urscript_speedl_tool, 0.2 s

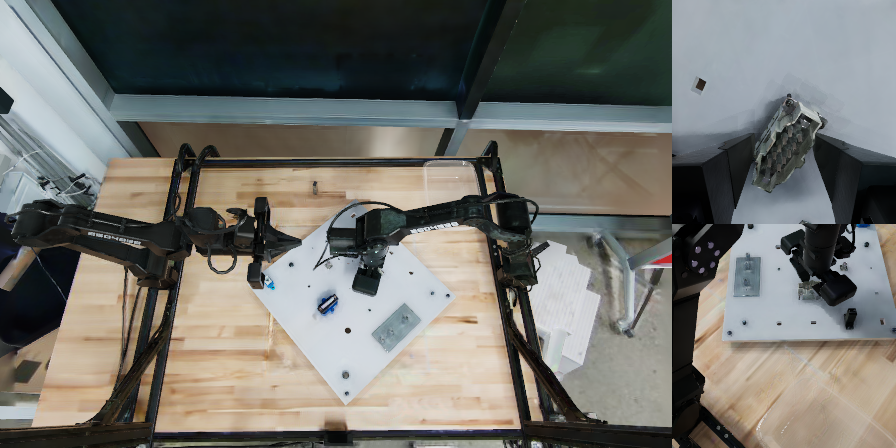R 98 958 331, 3 100 0, -30 1 -95, 43. Camera 1010, 0 90 43, 100 0 0

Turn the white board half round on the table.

speedl(in_tool([-0.047, -0.023, -0.001, -0.02, -0.02, -0.67]), a=5)
rq_move(255)
